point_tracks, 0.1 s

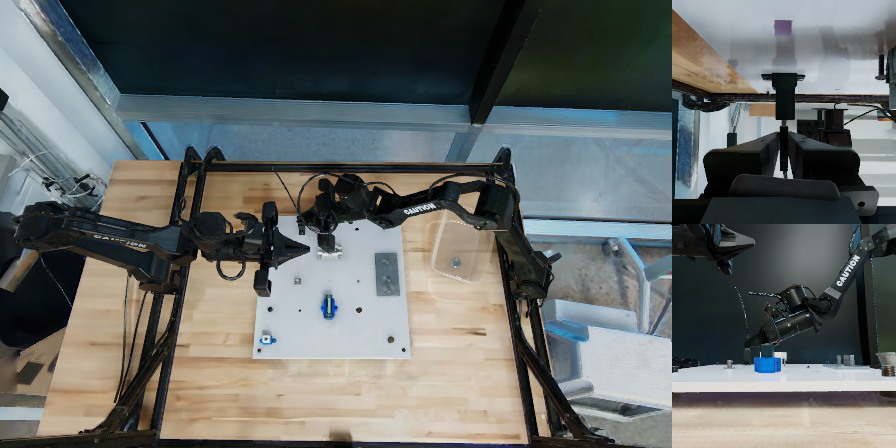R -91 -11 1066, -92 16 35, 0 91 -41, 7. Camera 1050, 0 -42 -91
0: (343.9, 212.1, 1.024)
1: (301.5, 215.1, 1.072)
2: (301.1, 224.6, 1.060)

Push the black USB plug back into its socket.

0: (344.1, 213.5, 1.029)
1: (302.4, 218.2, 1.078)
2: (302.1, 225.0, 1.069)
